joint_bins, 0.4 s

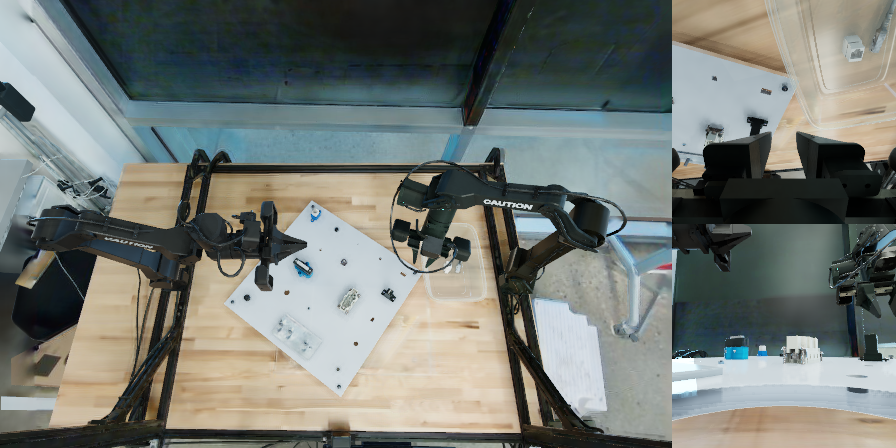R joints -24 87 63 -67 -30 -97, 260 -23 121, 17 47 -87, -95 30 -3, 27. Camera 454 298 1027, 2 -42 -91, -100 -2 -2

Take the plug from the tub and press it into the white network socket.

97 113 117 103 148 73 80
